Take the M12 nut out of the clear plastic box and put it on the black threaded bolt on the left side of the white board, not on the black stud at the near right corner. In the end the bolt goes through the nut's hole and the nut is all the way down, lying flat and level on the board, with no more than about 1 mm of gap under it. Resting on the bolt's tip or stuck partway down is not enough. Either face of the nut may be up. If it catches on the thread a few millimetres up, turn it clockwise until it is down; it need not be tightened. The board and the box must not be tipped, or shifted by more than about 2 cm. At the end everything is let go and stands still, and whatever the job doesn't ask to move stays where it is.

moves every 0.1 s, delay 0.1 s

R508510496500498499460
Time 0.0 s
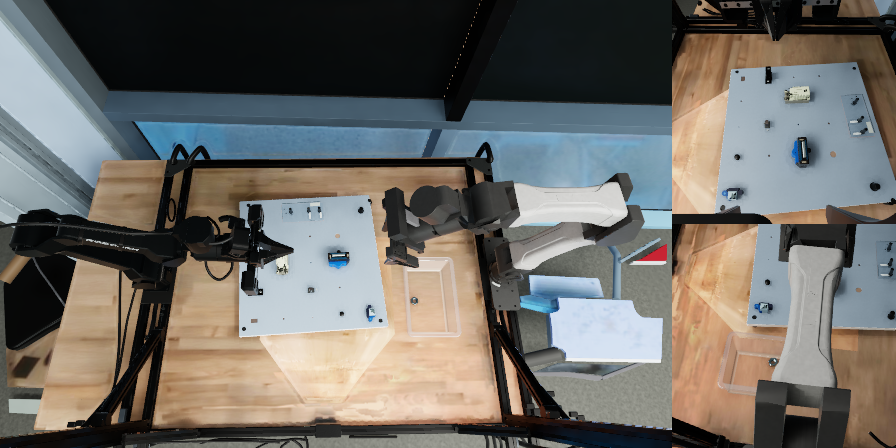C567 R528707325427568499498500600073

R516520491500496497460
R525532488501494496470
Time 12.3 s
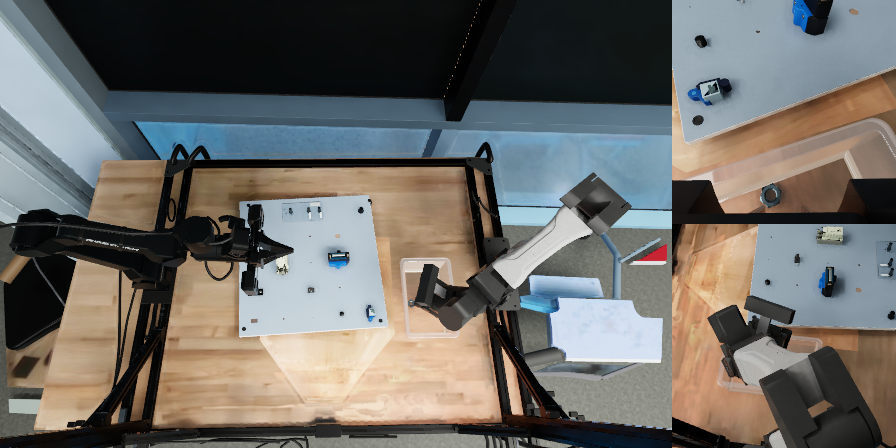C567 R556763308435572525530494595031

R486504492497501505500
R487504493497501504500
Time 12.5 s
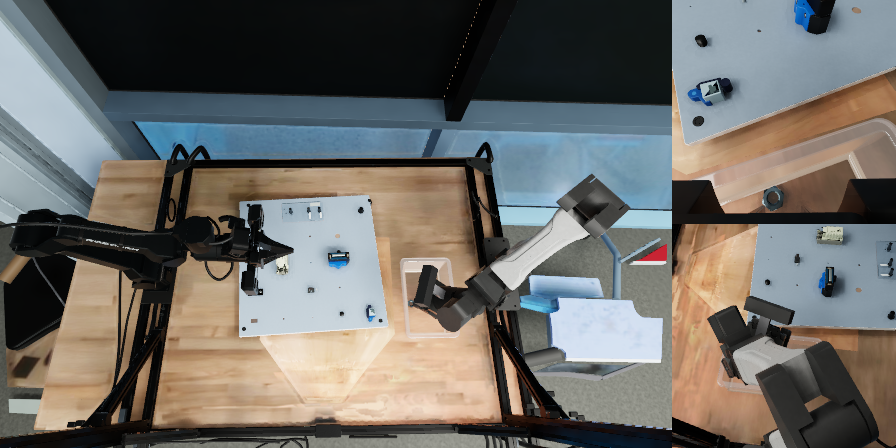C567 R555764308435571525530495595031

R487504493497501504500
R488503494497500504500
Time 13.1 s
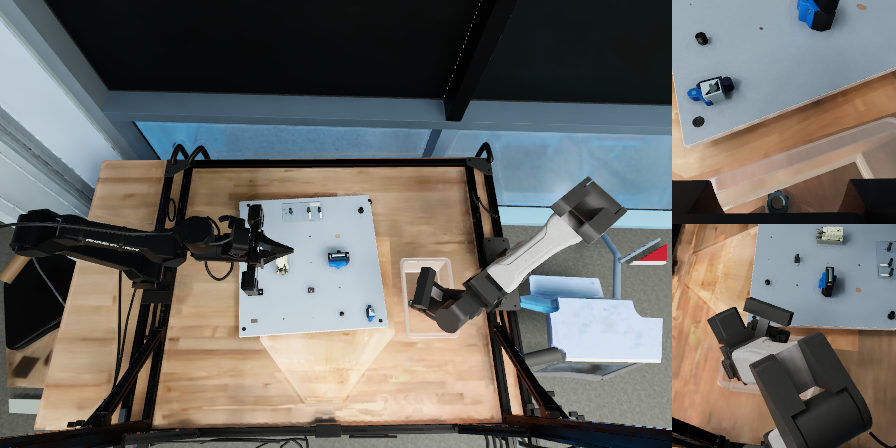C567 R554766307434571524531496595031

R491499495498500503500
R491499495498500503500
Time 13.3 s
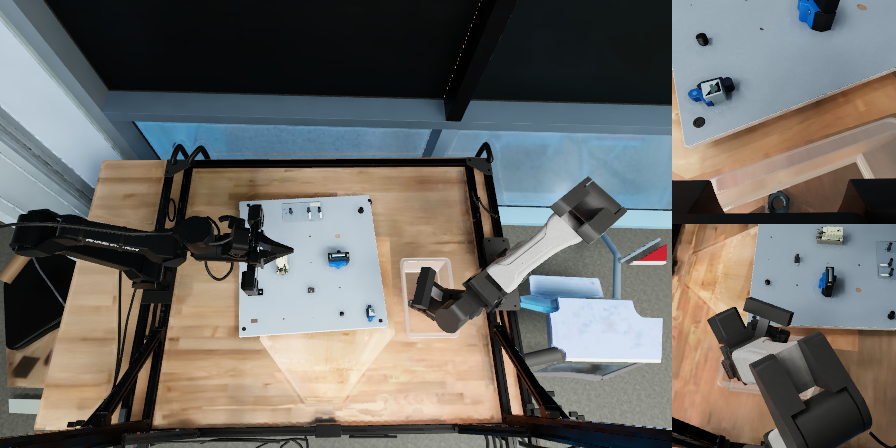C567 R554766307433571524531496595031

R492499496498500502500
R494498497
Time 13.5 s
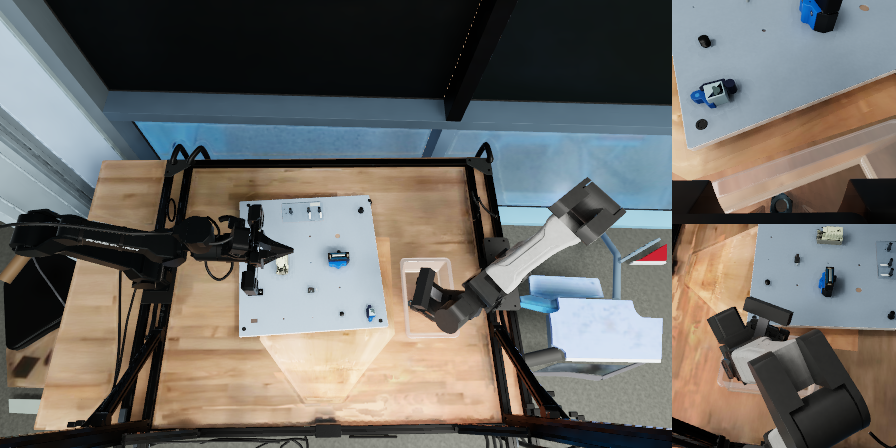C567 R553766307433570524531497595031

R496498498
R498499497
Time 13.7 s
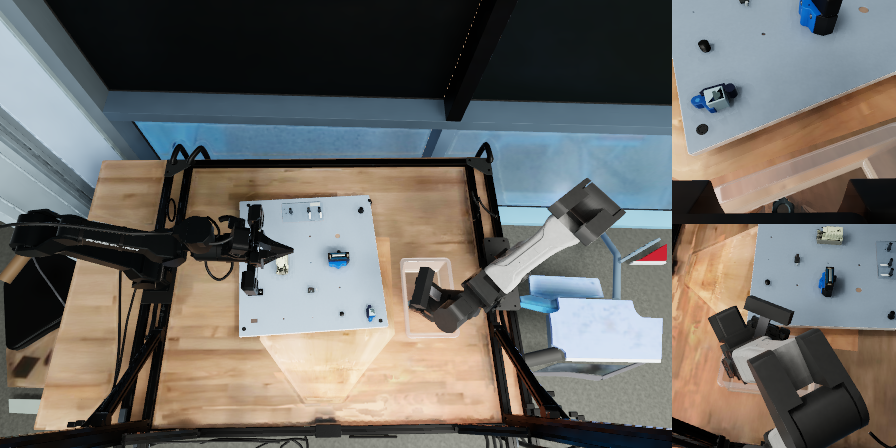C567 R552766307432570524532498595031

R499499498
hold
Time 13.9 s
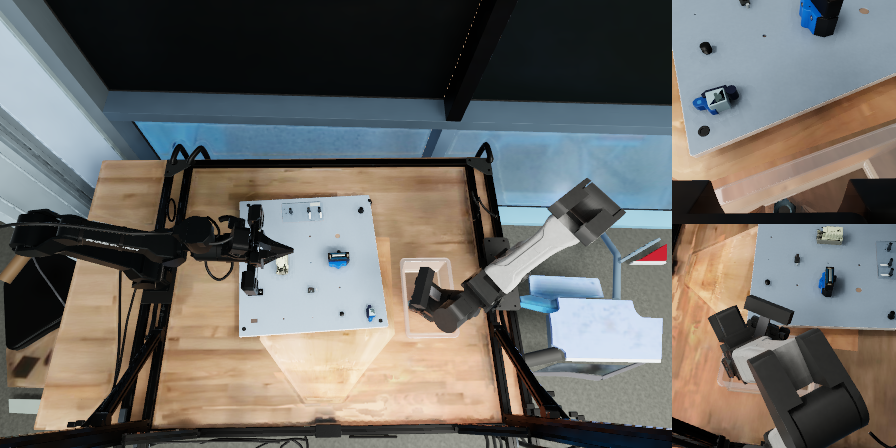C567 R552766307432570524532499595031

hold
hold
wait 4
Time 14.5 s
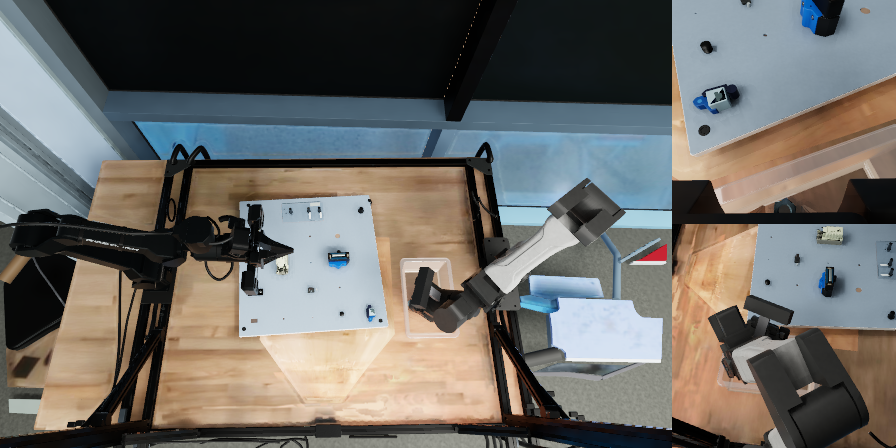C567 R552766306432570523531498595031

R500500499500503500493
R500501499500506499493
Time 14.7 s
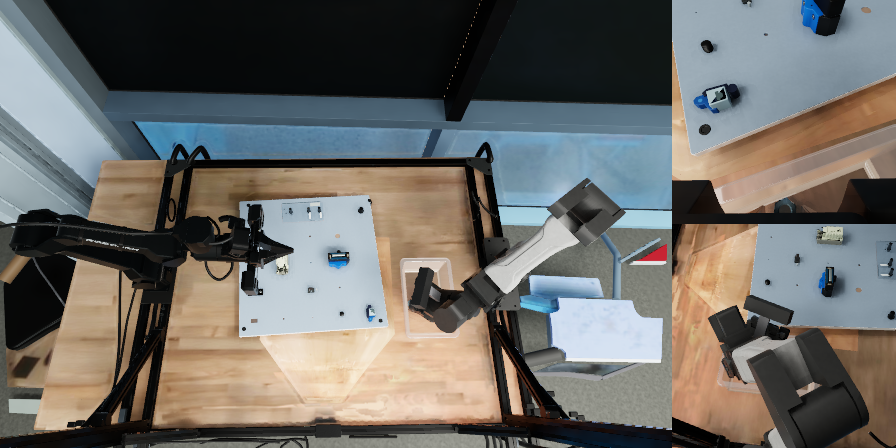C567 R552766306432570523531498595029

R500502500500509499500
R502503503500511499500
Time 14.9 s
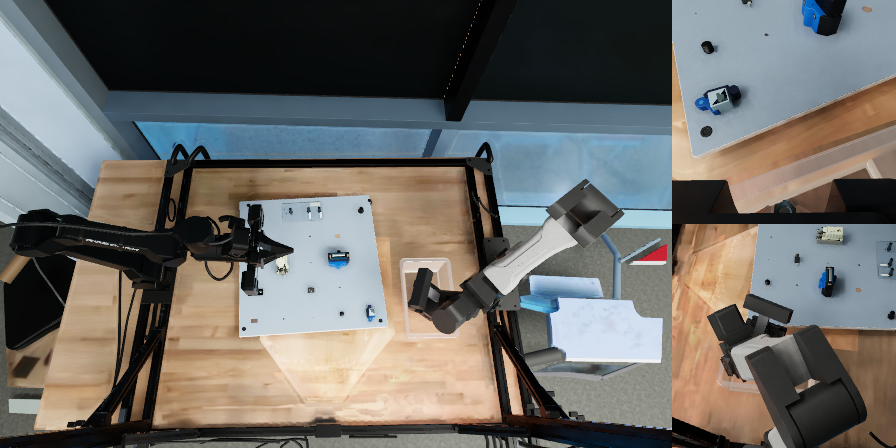C567 R551766305433570524533499594023

R504503505501510499500
R506502506502507499500
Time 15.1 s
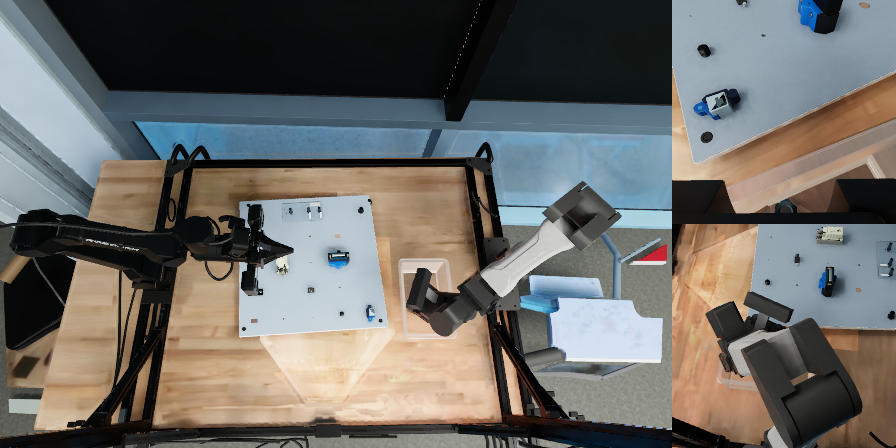C567 R551767305434571525536500593023

R506501506502505499500
R505500506502504499500
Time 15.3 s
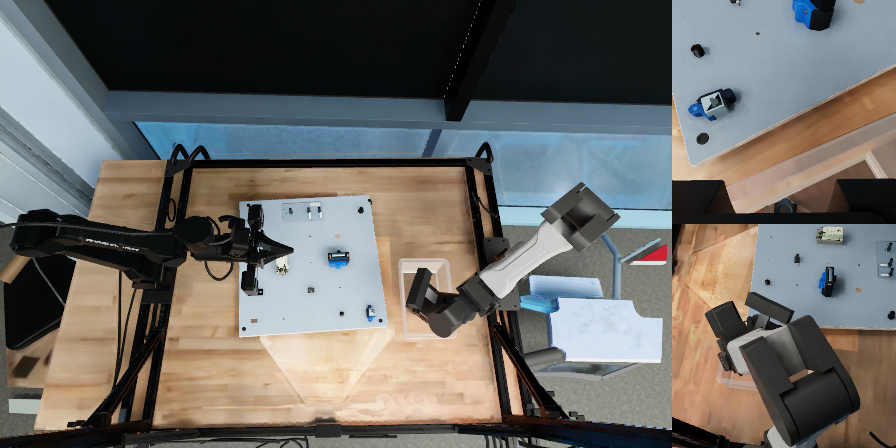C567 R551767305435571527539501592023

R505500506503503500500
R504500505502502500500
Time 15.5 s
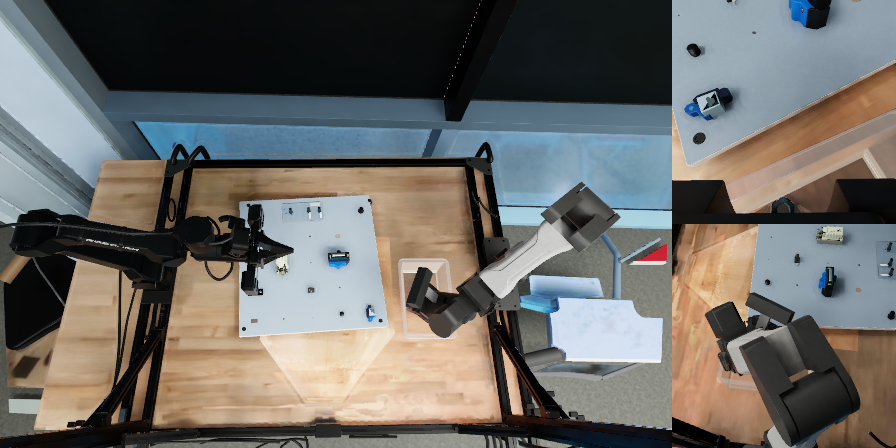C567 R552767306436571528540500592023

R502499503
R501500503
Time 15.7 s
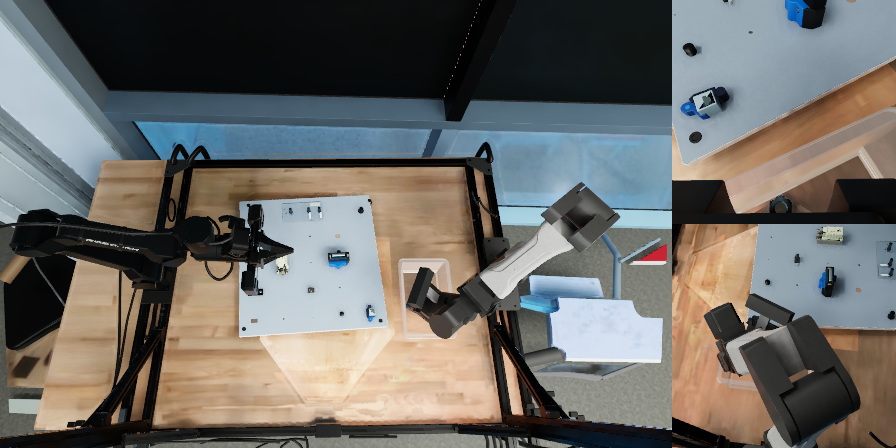C567 R552767306436571529541499591023

hold
hold
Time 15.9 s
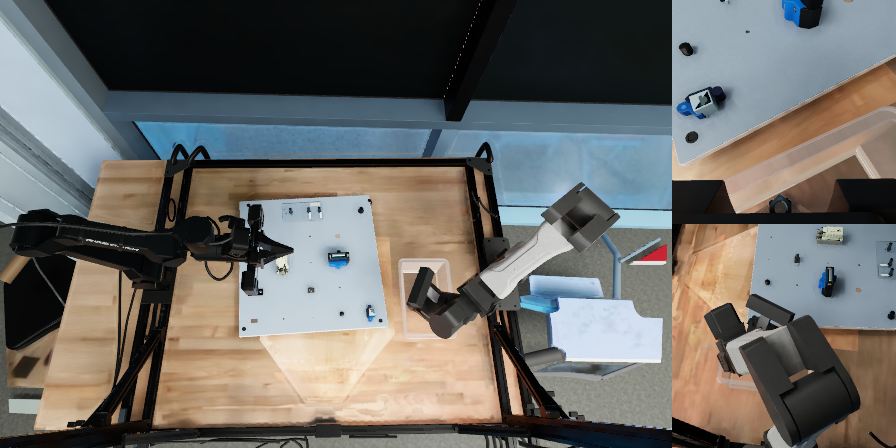C567 R552767307436571530541499591023

hold
R500499500500500500477
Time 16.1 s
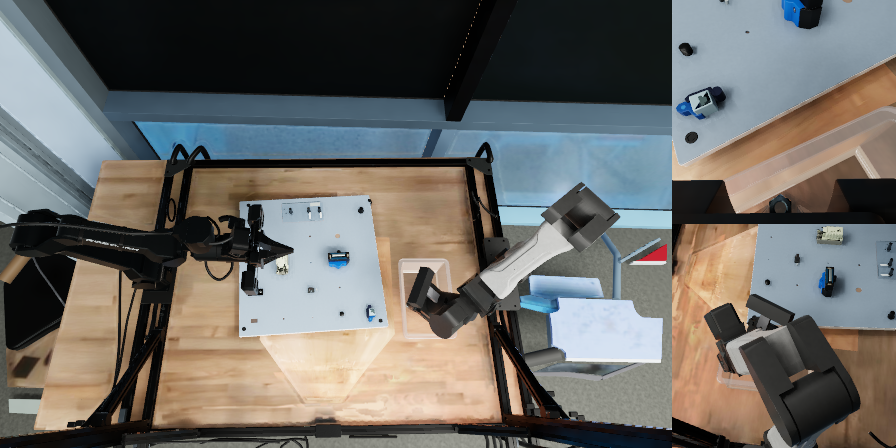C567 R552767307436571530541498591023

R500499500500500500477
R500499500500500500485
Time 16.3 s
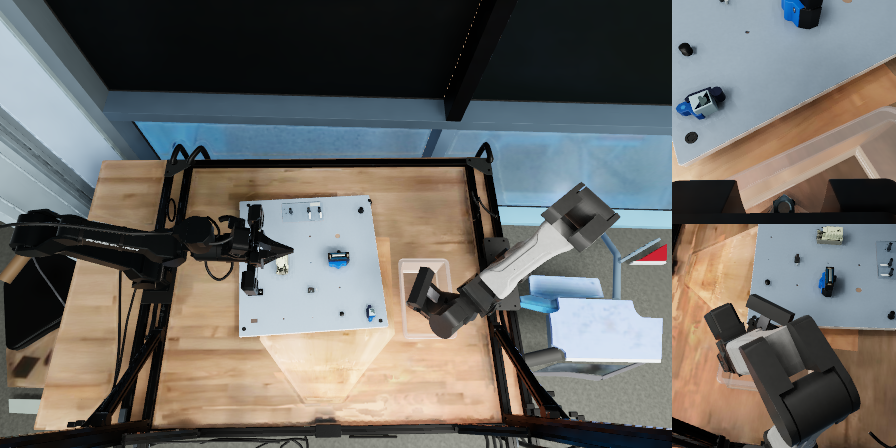C567 R552767307436571530541498591016

R500499500500500500485
R500499500500500500485
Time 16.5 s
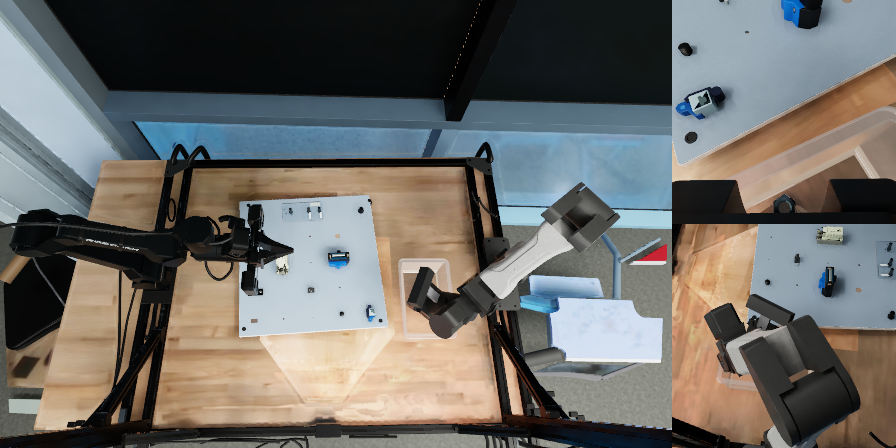C567 R552767307436571530541498591016

R503489500
R507478500
R508466499
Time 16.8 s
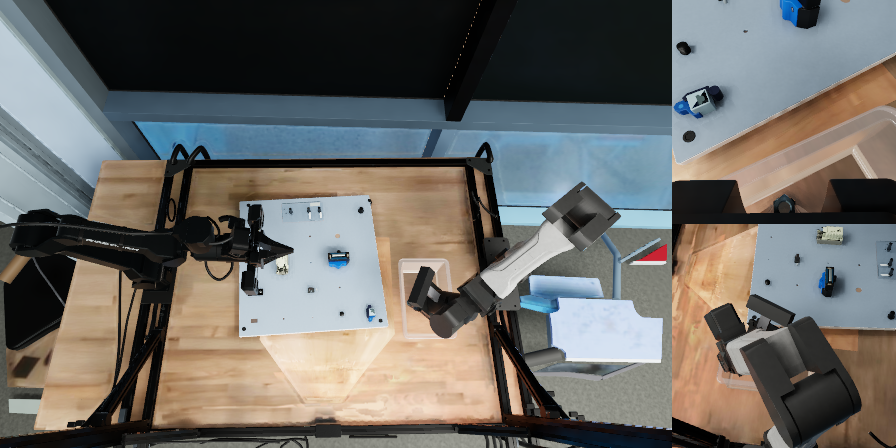C567 R553766307437571530541498591016

R507459498
R506453500
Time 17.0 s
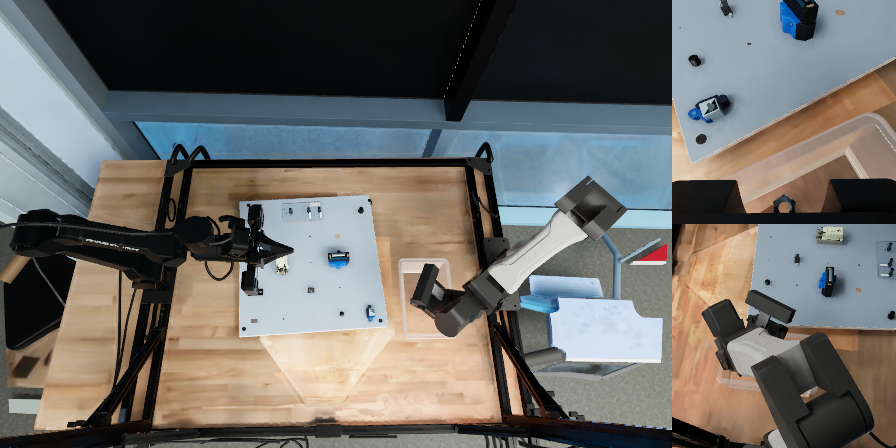C567 R553758306434570528541501591016

R506449503502500498490
R498459504503495497490
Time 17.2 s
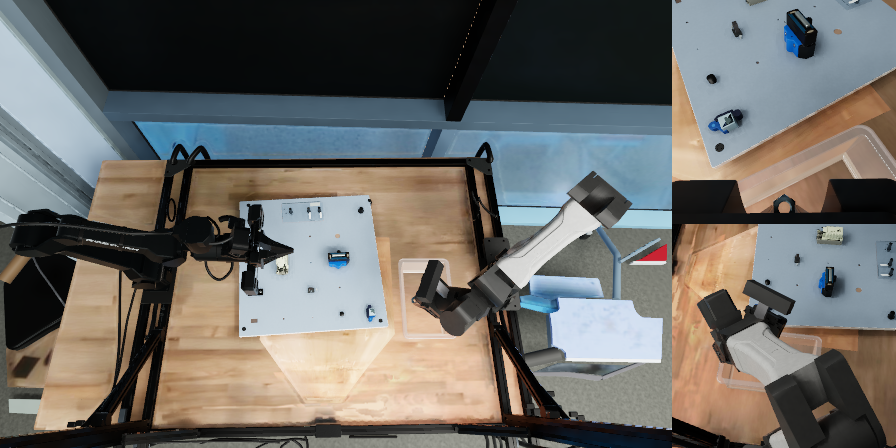C567 R553749305434569528541502591016

R491471504504490497490
R485488504505482495490
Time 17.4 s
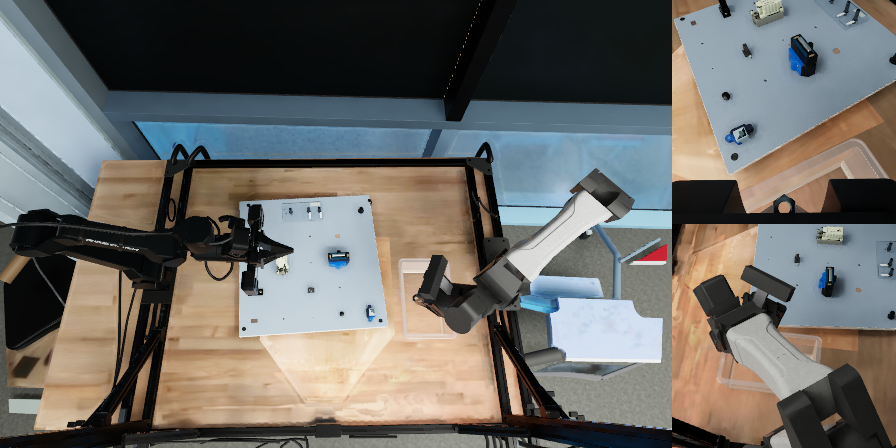C567 R551743305432568527540504592016

R479497501504476495490
R470498493502471497490
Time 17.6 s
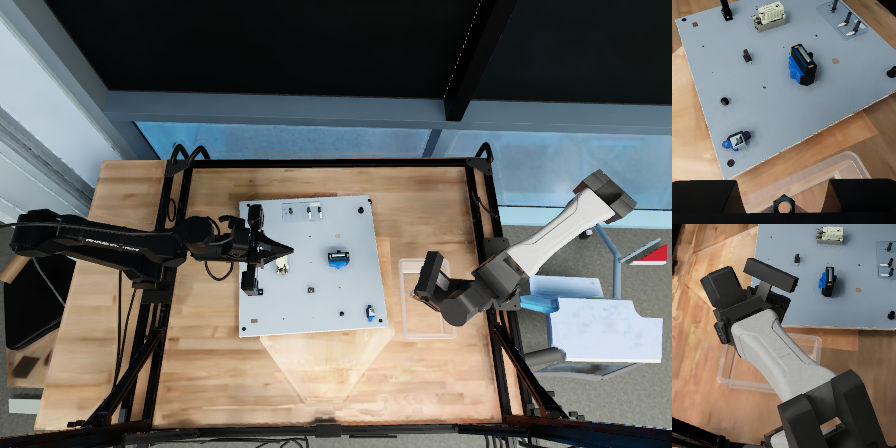C567 R550742309435571526534497594016

R459496485499467501490
R453496481498465502490
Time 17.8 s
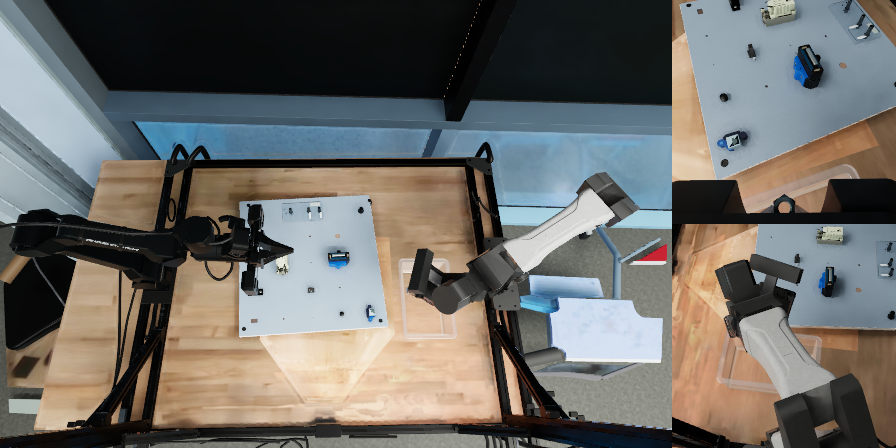C567 R546742310434573519523496597016

R449496479497464503490
R447493478497463505490
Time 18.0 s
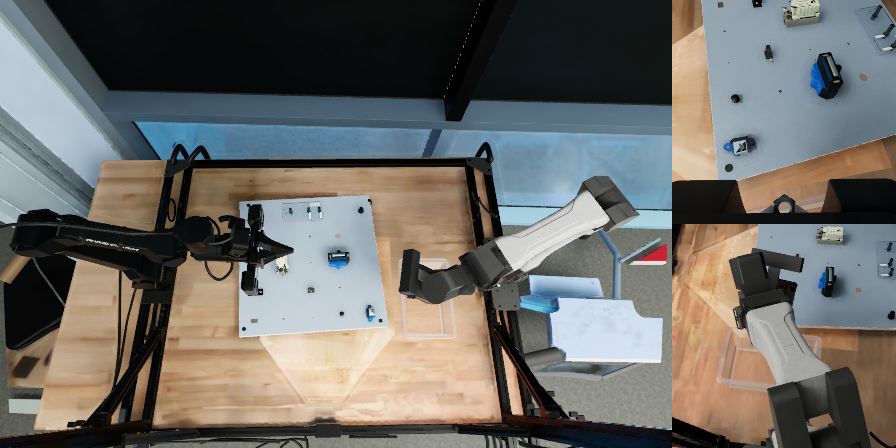C567 R541744310434575510510496599016

R446492478496463507490
R447492479496463507490
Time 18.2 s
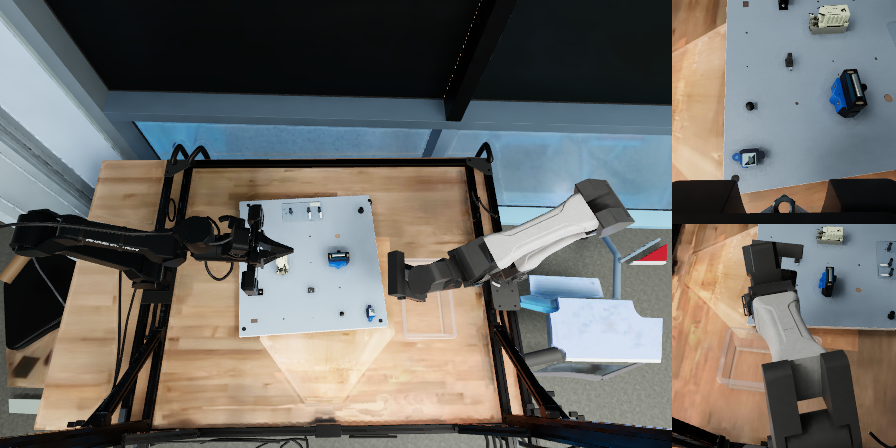C567 R534744309434575500496497600016

R447492480497464507490
R450494480497464507490
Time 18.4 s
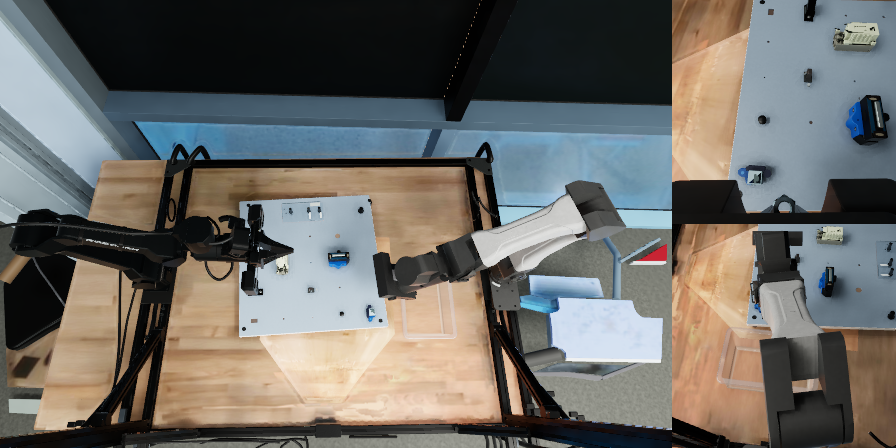C567 R528744308435575489483499598016

R452496481497464507490
R458502482497466507490
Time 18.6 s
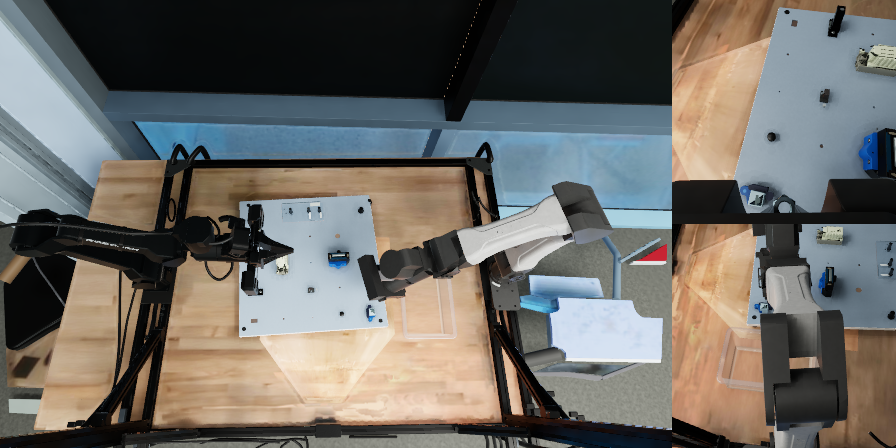C567 R521744306437575479469500595016

R462507482498467506490
R469512482498475506490
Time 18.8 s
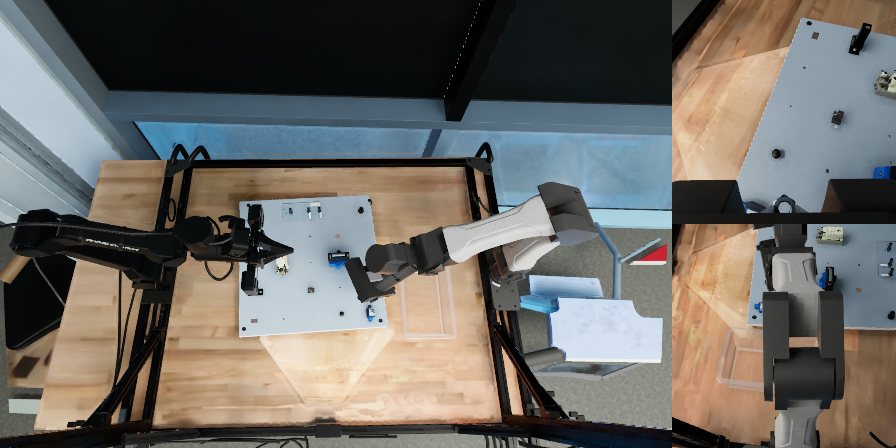C567 R516745305440574470456501590016

R474514482498483506490
R479513485498489506490
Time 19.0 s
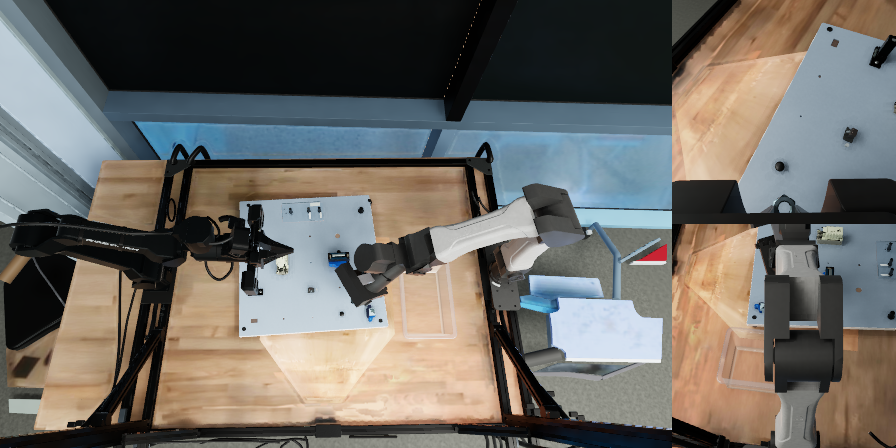C567 R514747304443574466450501587016

R481508488498493506490
R481506490498494506490
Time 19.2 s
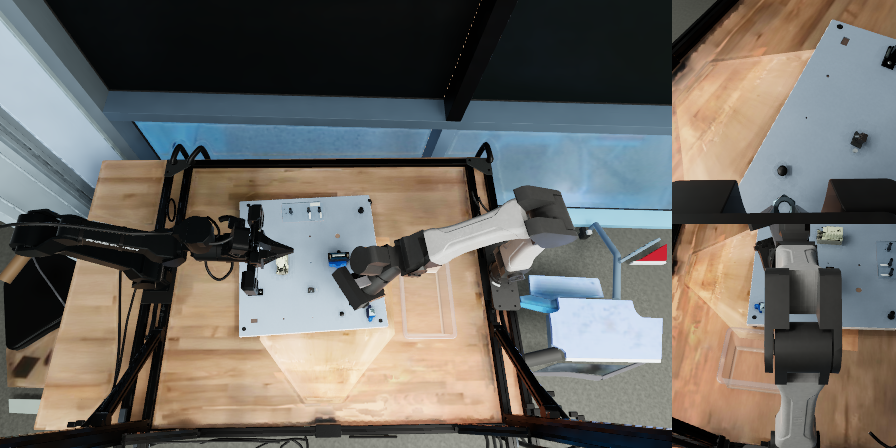C567 R513750303444575464447502585016

R482505490498495506490
R482506489498495506490
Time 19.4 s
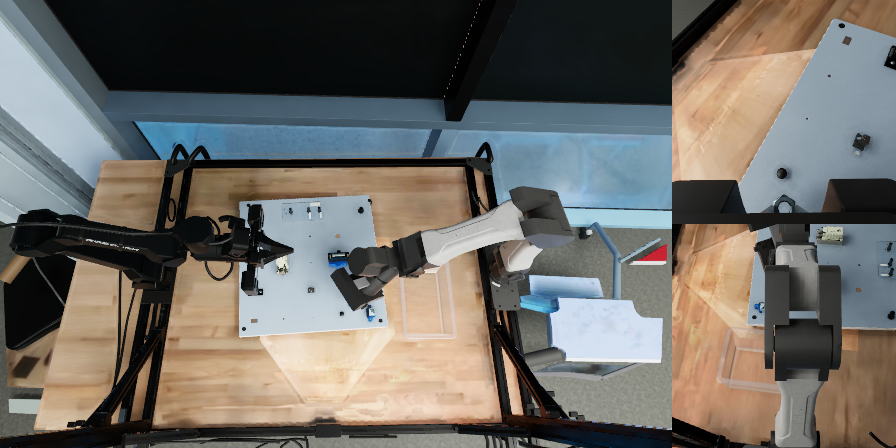C567 R512751303444575464447502585016

R483507489498496506490
R484507488498496506490
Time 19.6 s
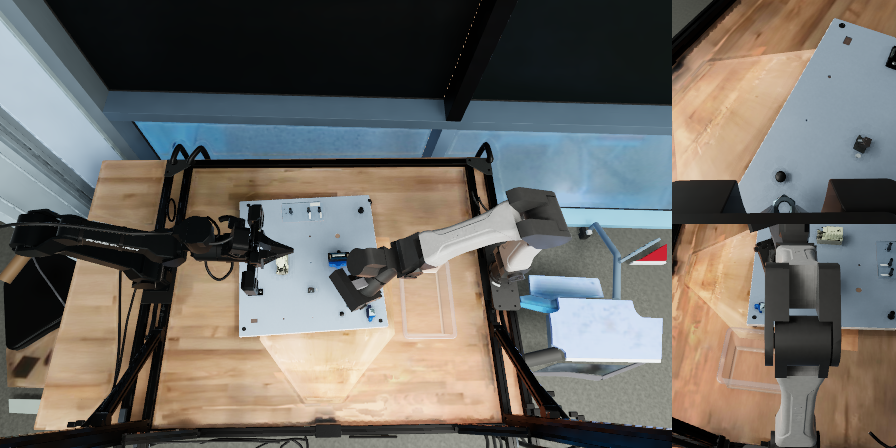C567 R511752303444574463447502585016

R485508488498496506490
R487508489499496505490
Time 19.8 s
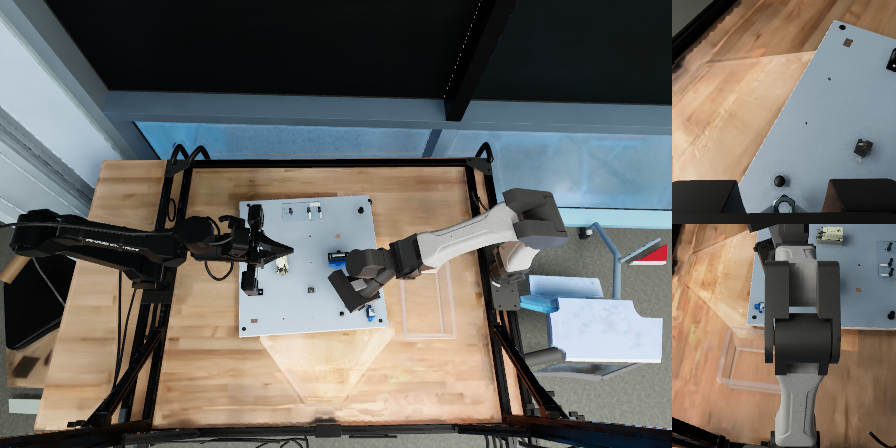C567 R510753302443573463447501584016

R489507491499496504490
R491506492499497503490
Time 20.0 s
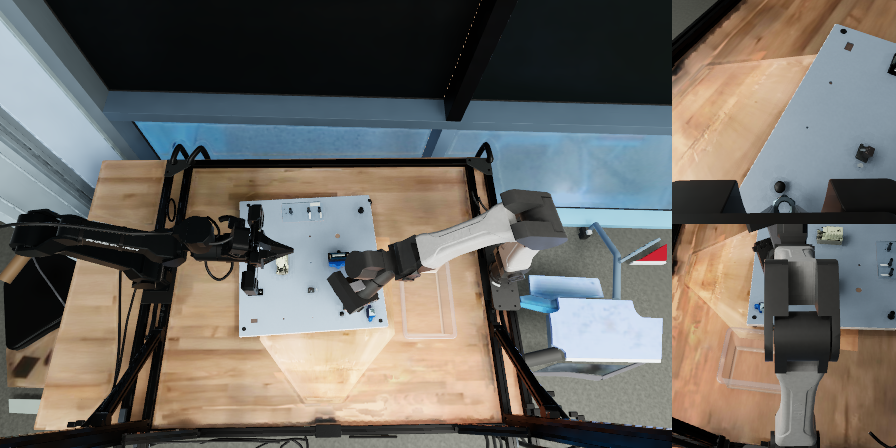C567 R510753301443573463446501584016

R492505493499497503490
R492504493499497503490
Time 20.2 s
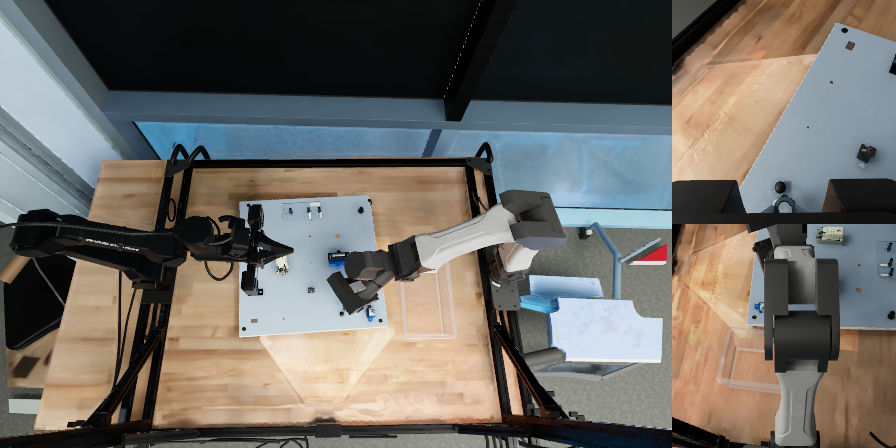C567 R510753301443573463446501584016

R492504493499497503490
R493503493499497503490
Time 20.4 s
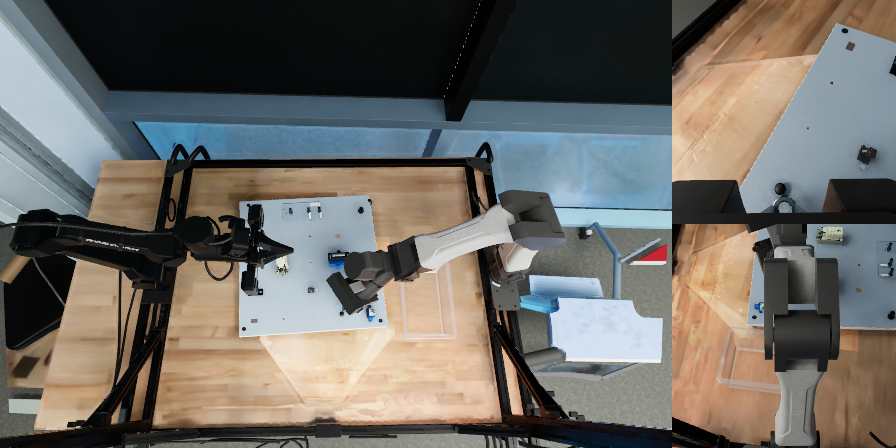C567 R509754301443573462446501584016

R494501495499497503490
R496498496499498503490
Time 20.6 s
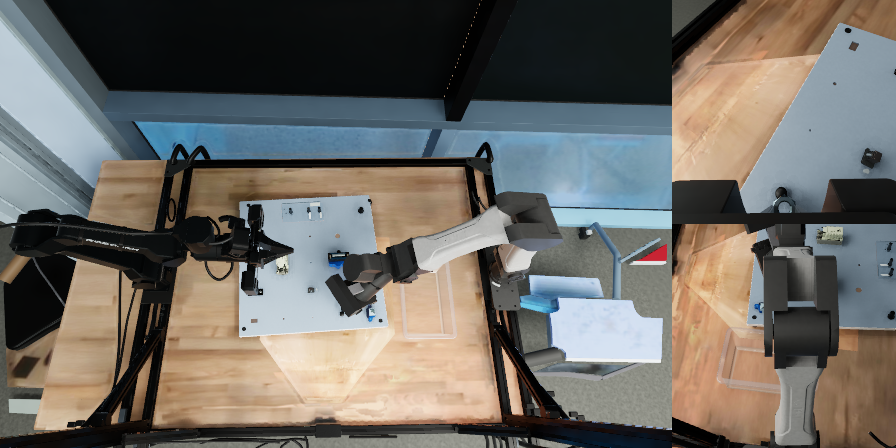C567 R508755300442572462445501583016

R497498498
hold
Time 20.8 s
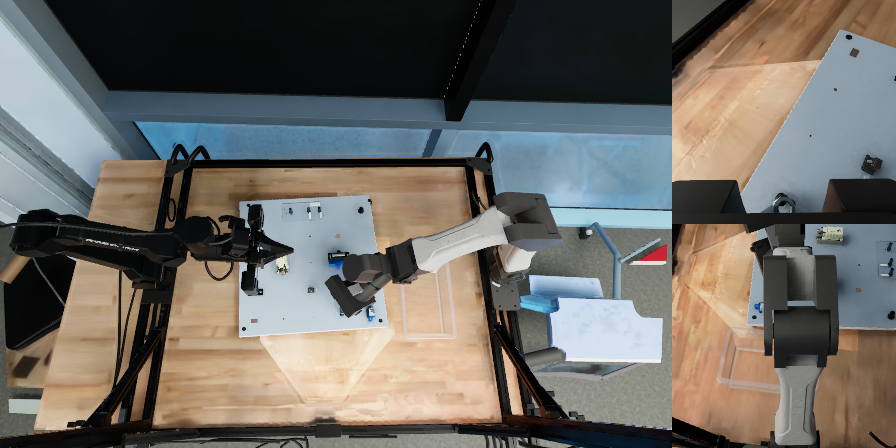C567 R507754300441571461444500583016

hold
R502502500
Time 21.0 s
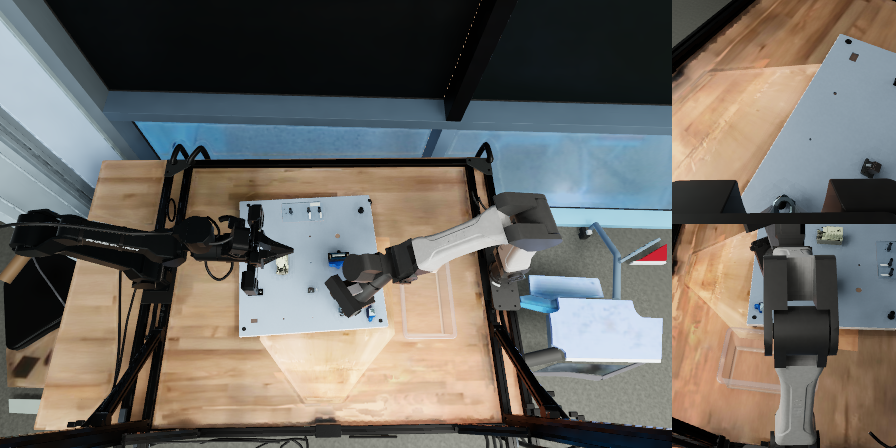C567 R507754299441570460444500583016

R502502501
R502502501
R502502501
R502502501
R502502501
R502502501
R502503499
R502504498
R501506497
R501507497
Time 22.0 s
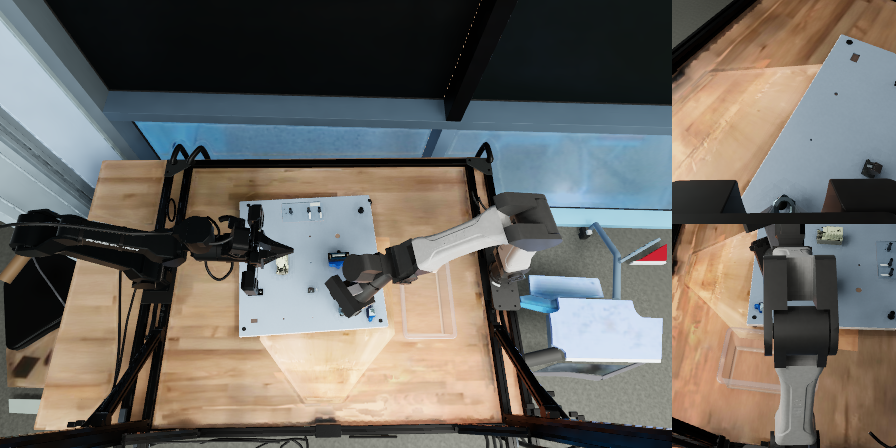C567 R507754299441570460444500583016

R501506498
R501504499
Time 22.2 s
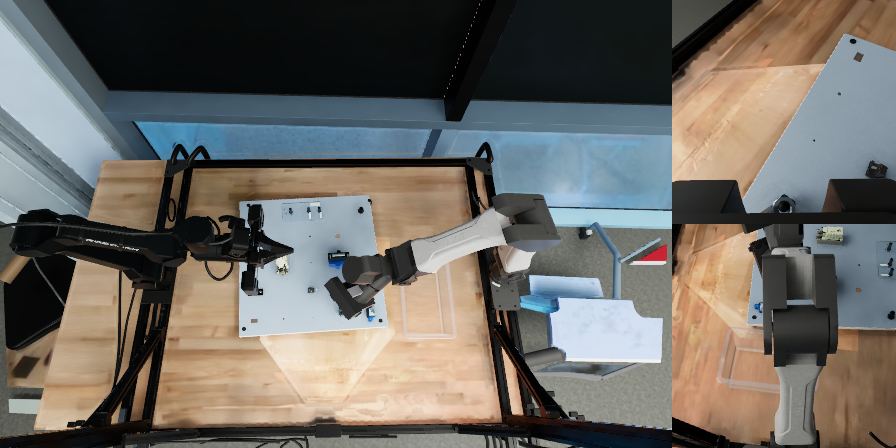C567 R507755298442571460443500582016

R501503500
R501503501
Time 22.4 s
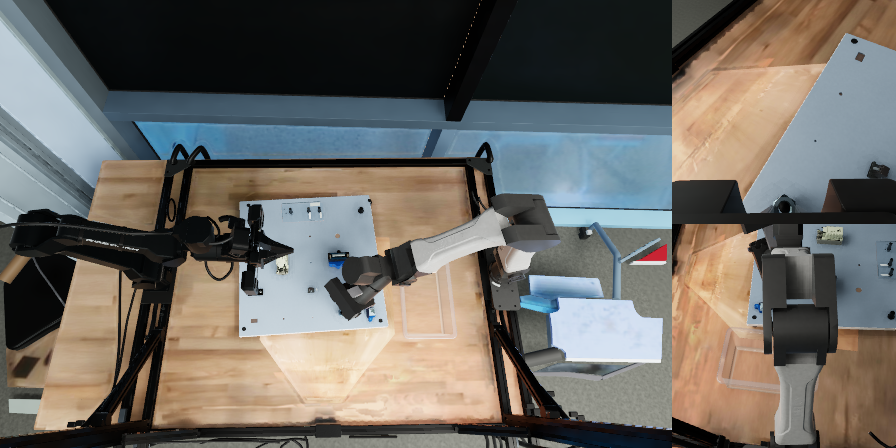C567 R507755298442570460443500582016

R502503501
R502503501
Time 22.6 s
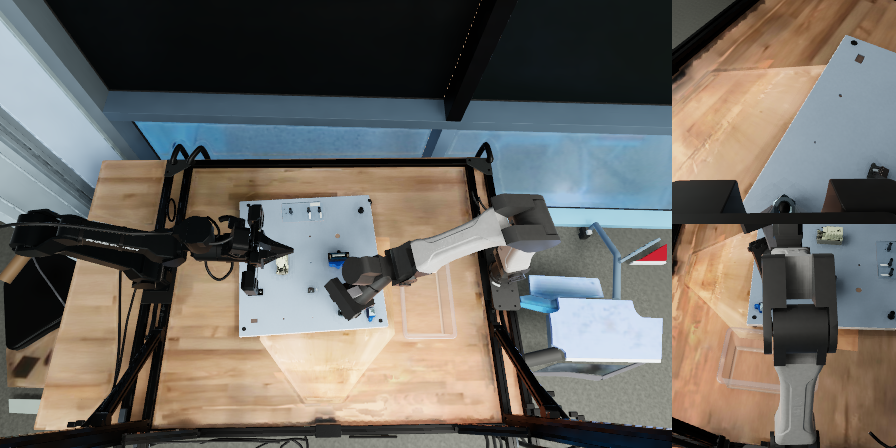C567 R507755298441570460443500582016

R502503501
R501502501
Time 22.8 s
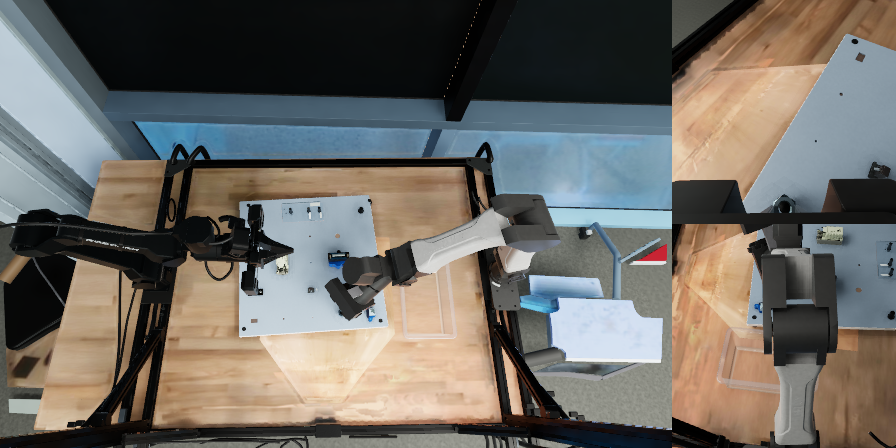C567 R507755298442570460443500582016

R500501501
R500501501
hold
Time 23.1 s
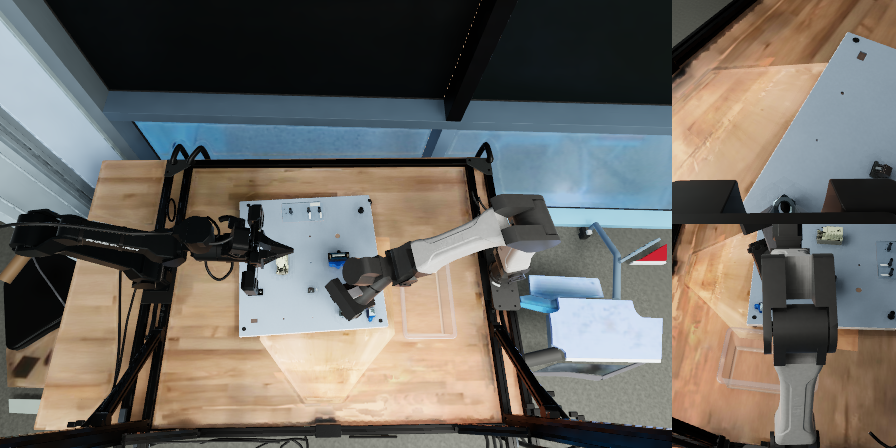C567 R507756298442571460443500582016

hold
hold
